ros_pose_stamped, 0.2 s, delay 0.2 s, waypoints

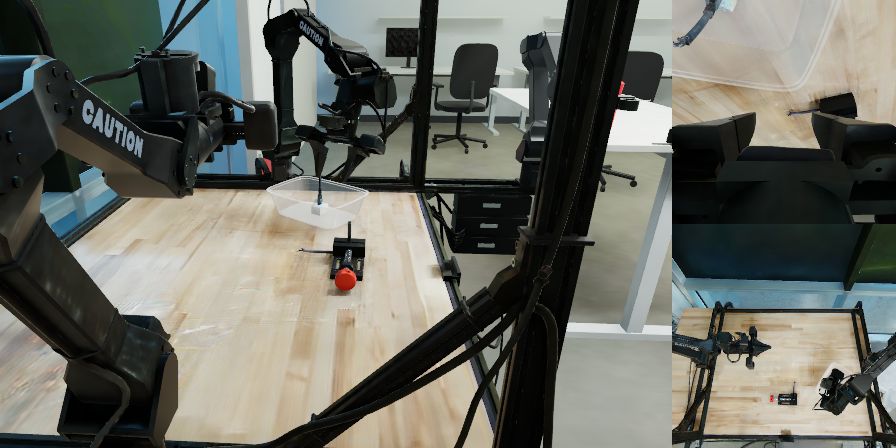R 288 148 123, 42 -22 -88, 42 91 -3, 54. Camera 1237 191 414, -92 -3 -39, -4 100 0
pose: {position: {x: 0.2884, y: 0.1480, z: 0.1227}, orientation: {x: 0.205, y: 0.948, z: -0.068, w: 0.233}}
gripper: {position: 0.0539}

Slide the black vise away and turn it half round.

pose: {position: {x: 0.3861, y: 0.1722, z: 0.1199}, orientation: {x: 0.087, y: 0.976, z: -0.033, w: 0.194}}
gripper: {position: 0.0714}
